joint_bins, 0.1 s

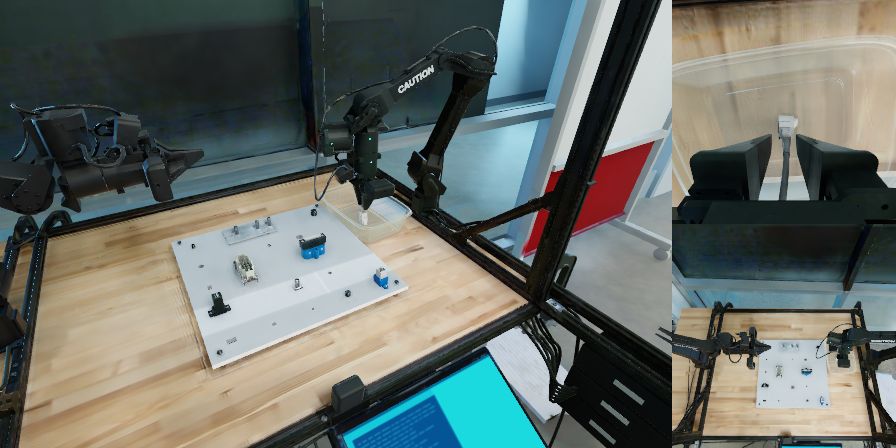R joints -16 70 39 -59 0 -13, 163 -48 58, 0 0 -100, 6 100 0, 24. Camera 635 667 536, -41 -74 -53, -88 48 0

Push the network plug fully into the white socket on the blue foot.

128 128 128 128 128 128 0
